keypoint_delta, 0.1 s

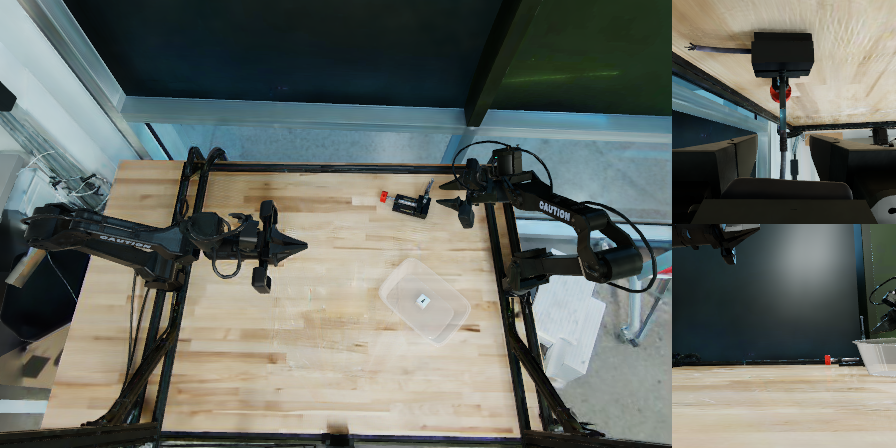R 287 929 524, -83 51 22, -27 -1 -96, 41. Camera 1041, 0 91 43, 100 0 0

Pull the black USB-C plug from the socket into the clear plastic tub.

R488508503499500495502500508
